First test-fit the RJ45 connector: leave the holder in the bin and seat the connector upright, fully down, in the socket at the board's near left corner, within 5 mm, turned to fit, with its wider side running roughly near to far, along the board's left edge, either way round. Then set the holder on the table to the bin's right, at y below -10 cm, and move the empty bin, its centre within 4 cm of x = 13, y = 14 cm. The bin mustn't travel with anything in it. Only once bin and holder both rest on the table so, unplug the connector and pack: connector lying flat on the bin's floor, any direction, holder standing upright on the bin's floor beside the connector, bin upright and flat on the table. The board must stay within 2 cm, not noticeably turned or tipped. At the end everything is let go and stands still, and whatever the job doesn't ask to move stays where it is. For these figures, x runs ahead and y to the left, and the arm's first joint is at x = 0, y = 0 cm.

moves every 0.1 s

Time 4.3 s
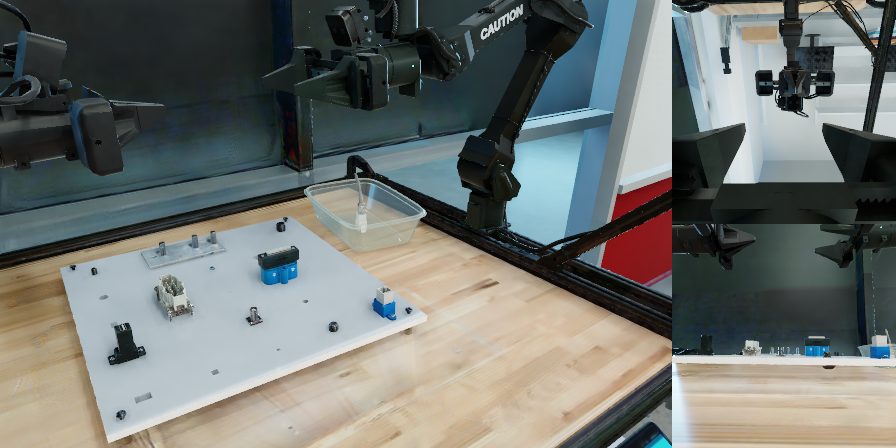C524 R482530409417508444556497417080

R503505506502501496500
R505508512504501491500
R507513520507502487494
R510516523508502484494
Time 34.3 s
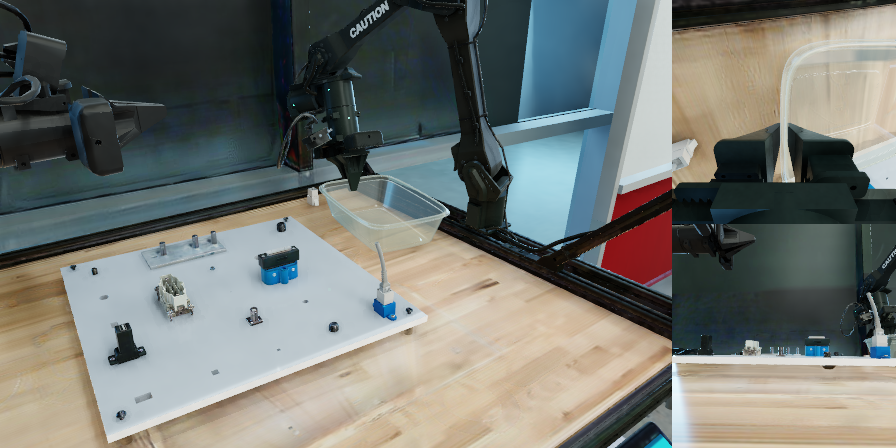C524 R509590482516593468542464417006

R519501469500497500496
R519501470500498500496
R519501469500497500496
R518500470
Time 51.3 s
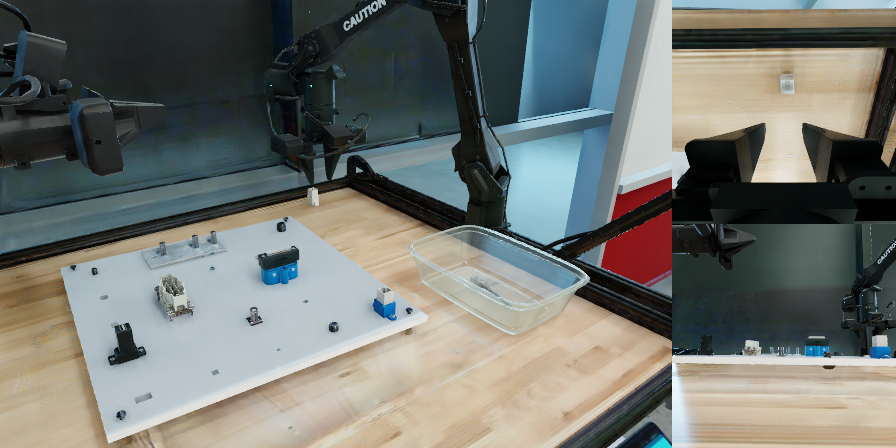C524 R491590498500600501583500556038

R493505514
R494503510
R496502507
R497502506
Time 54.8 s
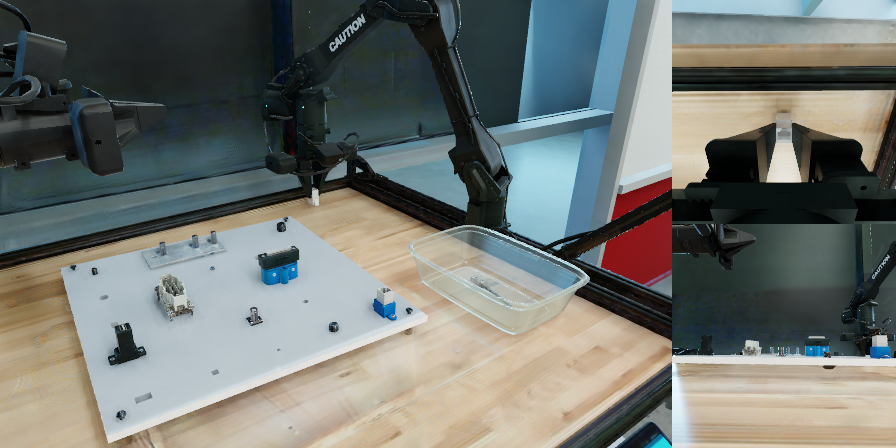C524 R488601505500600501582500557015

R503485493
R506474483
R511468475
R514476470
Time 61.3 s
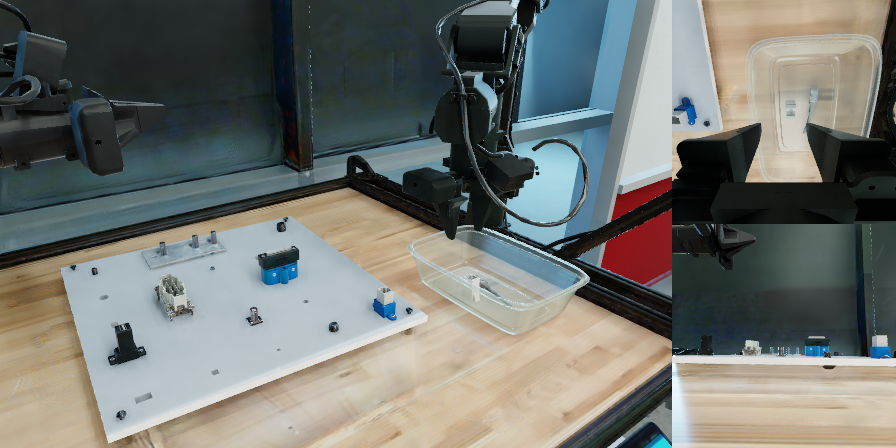C524 R543579413500600501585500553051

R486478507500500500517
R490484504500500500509
R495492502500500500505
R498498501
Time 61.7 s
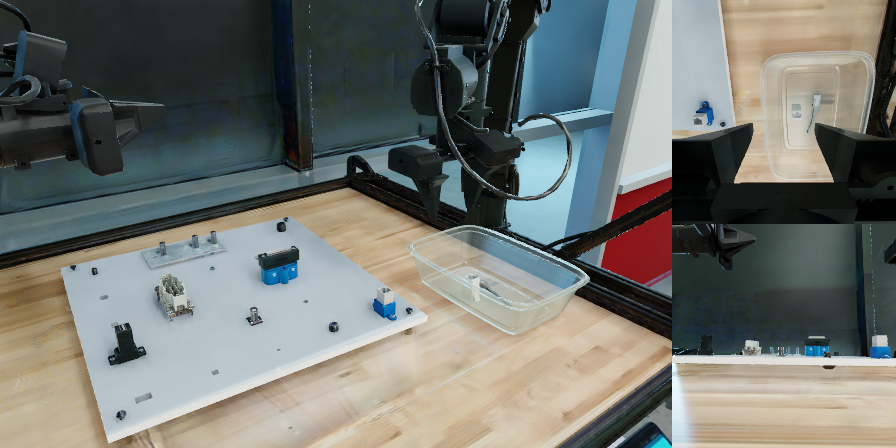C524 R540573415500600500584500554064

hold
hold
hold
hold
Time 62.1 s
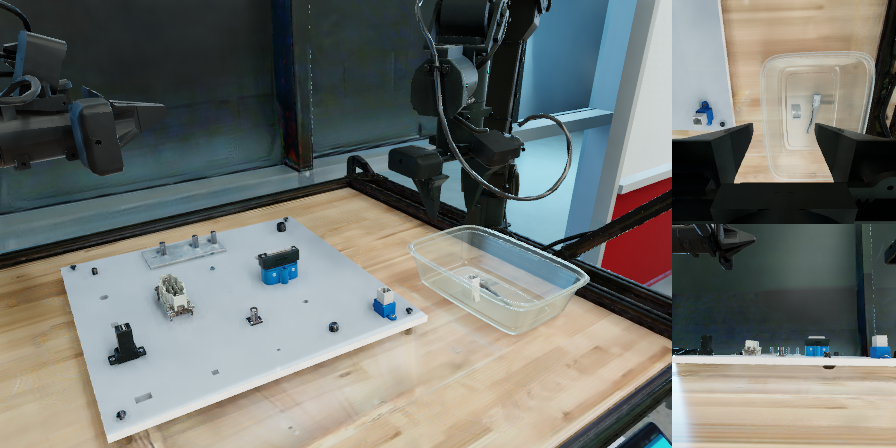C524 R540573415500600501584500554064

hold
hold
hold
hold
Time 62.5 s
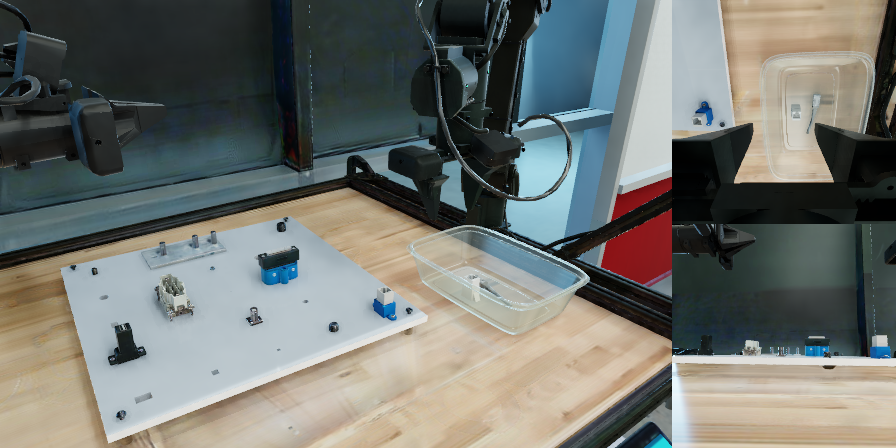C524 R540573415500600501584500554064

hold
hold
hold
hold
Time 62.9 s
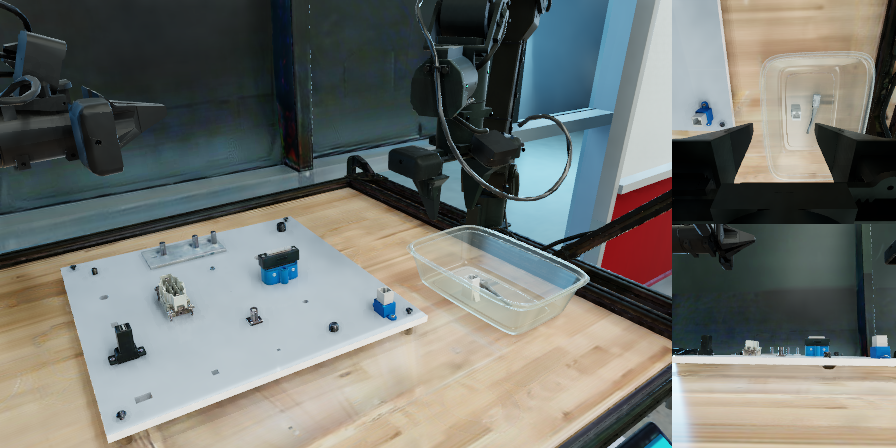C524 R540573415500600501584500554064

done
